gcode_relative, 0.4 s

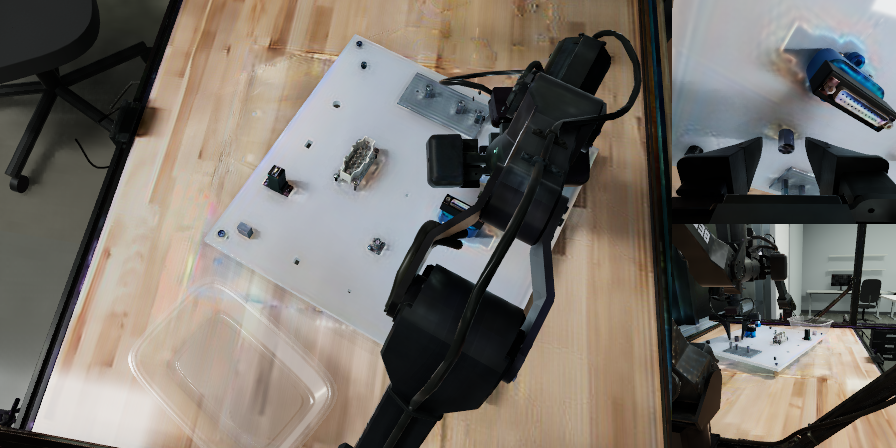R 437 -129 47, 30 7 -95, -19 98 1, 43. Camera 50 10 708, 39 6 -92, 17 -99 1

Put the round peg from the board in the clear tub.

G91 G1 X-0.3 Y1.0 Z-0.1 A0.1 B-0.1 C0.1 S0.0
